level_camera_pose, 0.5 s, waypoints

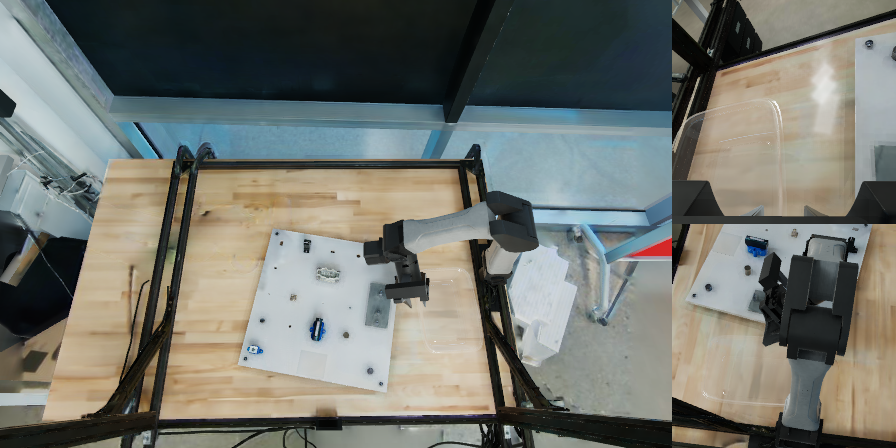R 235 1004 210, 25 61 -75, -93 36 -2, 34. Camera 1065, 2 92 40, 100 -2 0
R559751302525561425407536498034

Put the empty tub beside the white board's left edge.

R560754300524561424406535498000
